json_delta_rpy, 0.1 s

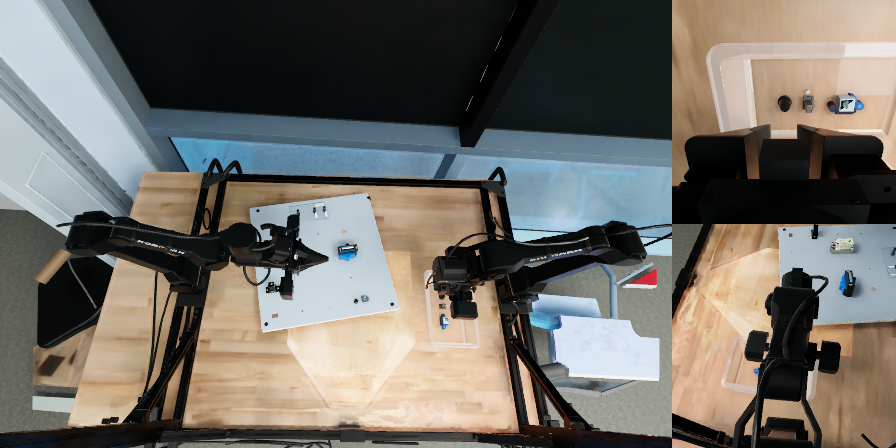R 192 12 75, 10 0 -99, 1 100 0, 22. Camera 525 308 1057, -2 -44 -90, -100 -3 3

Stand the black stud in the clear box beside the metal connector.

{"arm": {"position": {"x": 0.5, "y": -0.1, "z": 12.9}, "grip": 0.27}}
